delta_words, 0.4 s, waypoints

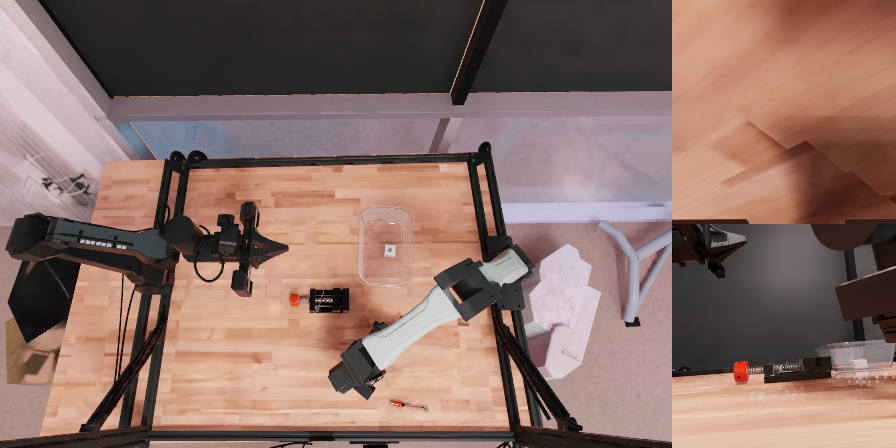R 146 1037 176, 28 91 32, -78 2 62, 8. Camera 1067, 0 92 40, 100 0 0

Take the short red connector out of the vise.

R right 2 down 15 away 1 tipaway 2 ccw 1 tipright 1 close 8
